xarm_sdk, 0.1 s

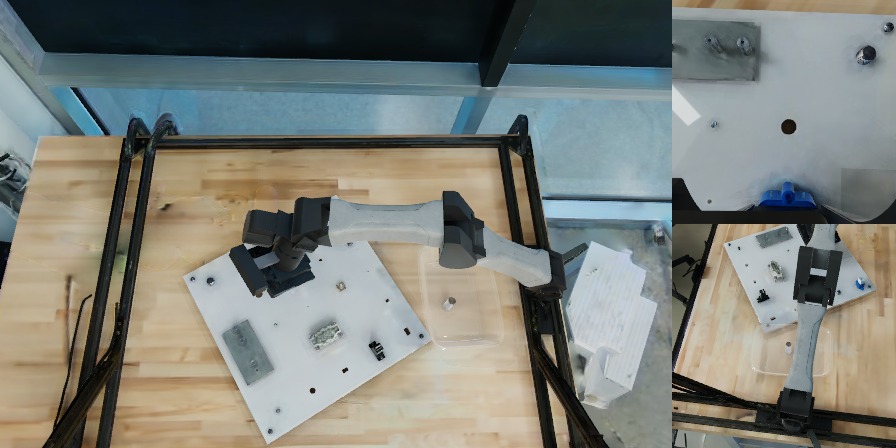R 536 -19 63, 35 21 -91, 54 -84 2, 54. Camera 451 300 1072, -1 -39 -92, -100 0 1
arm.set_servo_cartesian([535.9, -18.8, 63.2, 178.8, -24.0, 33.2])
arm.set_gripper_position(621)

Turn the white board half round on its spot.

arm.set_servo_cartesian([539.7, -21.9, 65.1, 177.7, -24.4, 32.6])
arm.set_gripper_position(152)
